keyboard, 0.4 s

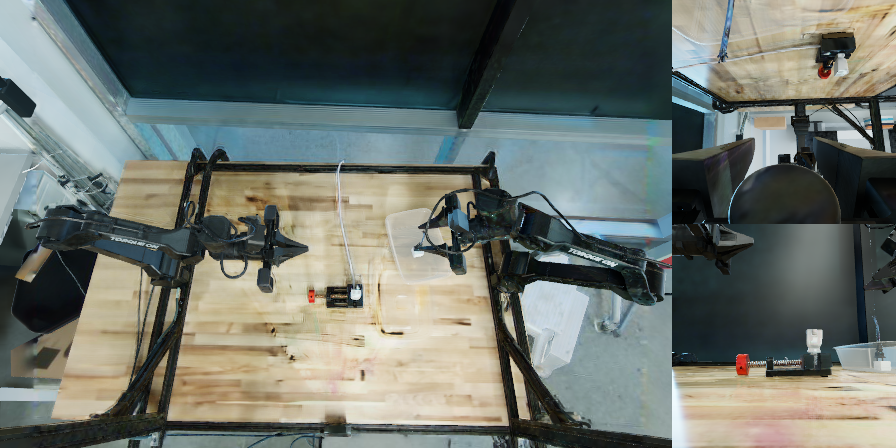R 216 829 337, -88 47 4, -6 -3 -100, 52. Camera 1036, 0 91 41, 100 -1 0

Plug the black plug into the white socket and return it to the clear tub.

> d49 f22 w18 q1 l10 x11
